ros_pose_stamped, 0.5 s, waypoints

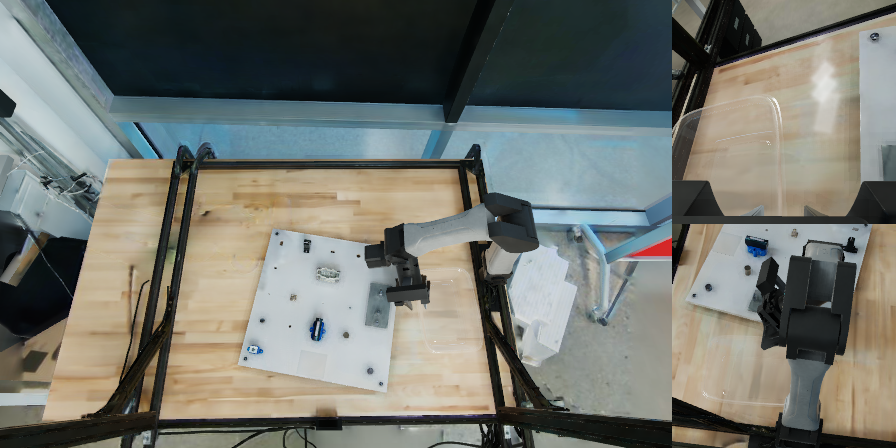R 219 89 49, -25 75 -61, 93 1 -36, 34. Camera 460 293 1065, -2 -40 -92, -100 1 2
pose: {position: {x: 0.2194, y: 0.0892, z: 0.0492}, orientation: {x: -0.683, y: -0.583, z: -0.167, w: 0.407}}
gripper: {position: 0.0340}

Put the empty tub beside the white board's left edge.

pose: {position: {x: 0.2186, y: 0.0961, z: 0.0479}, orientation: {x: -0.683, y: -0.579, z: -0.177, w: 0.409}}
gripper: {position: 0.0000}
